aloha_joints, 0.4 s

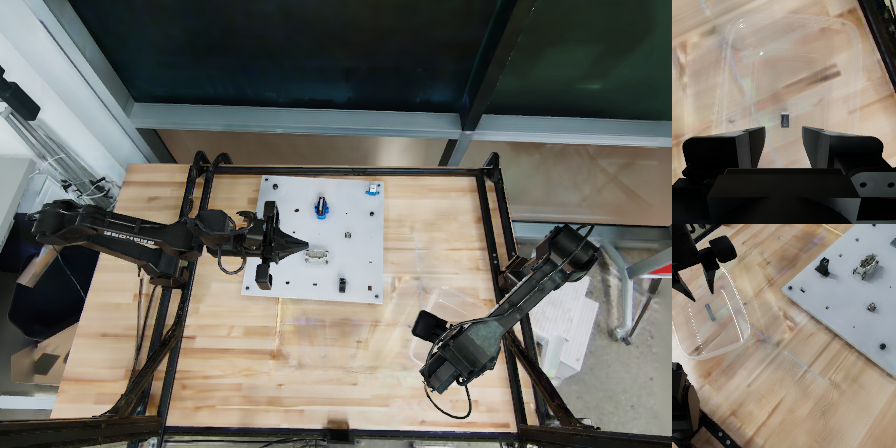R joints 43 101 70 -74 8 -22, 200 153 92, -8 -27 -96, -92 40 -3, 35. Camera 465 313 1025, 1 -44 -90, -100 -2 0
[0.755, 1.756, 1.230, -1.294, 0.146, -0.380, 0.44]

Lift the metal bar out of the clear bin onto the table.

[0.752, 1.827, 1.179, -1.214, 0.147, -0.383, 0.45]
